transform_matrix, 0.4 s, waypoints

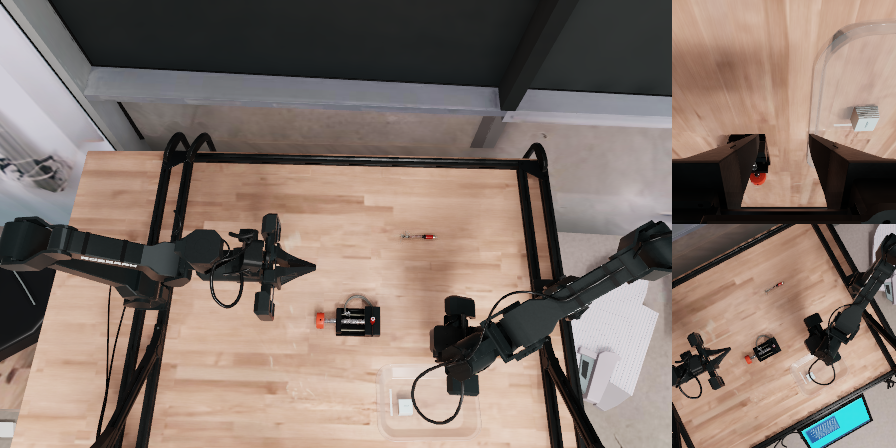R 276 117 93, 42 -2 -91, 3 100 -1, 43. Camera 493 275 1124, 1 -39 -92, -100 -3 1
matrix: -0.908 0.029 0.417 0.276 0.023 1.000 -0.019 0.117 -0.417 -0.007 -0.909 0.093; gripper: 0.043

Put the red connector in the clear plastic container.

matrix: -0.904 0.030 0.427 0.264 0.023 1.000 -0.021 0.063 -0.427 -0.009 -0.904 0.089; gripper: 0.042
